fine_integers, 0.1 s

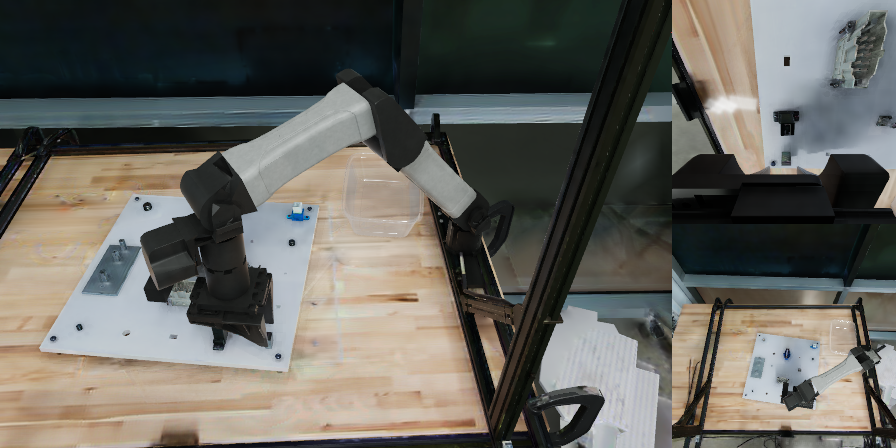R 345 224 72, 0 1 -100, -14 -99 -1, 40. Camera 260 744 727, -3 -75 -66, -100 4 0
34509,22389,7161,-31223,2156,-28,3992

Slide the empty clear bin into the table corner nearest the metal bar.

30775,17927,10174,-31752,2224,214,3982
